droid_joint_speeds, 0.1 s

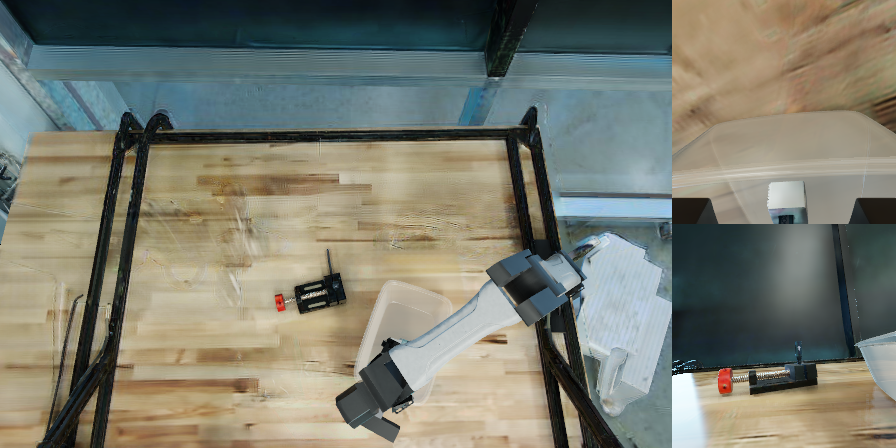R joints 31 129 101 -78 8 -30, 307 132 45, -15 -25 -96, 88 -47 -2, 26. Camera 444 312 1067, 0 -40 -92, -100 1 0

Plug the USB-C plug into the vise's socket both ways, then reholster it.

[0.09, 0.16, 0.71, -0.50, -0.02, 0.09, 0.65]
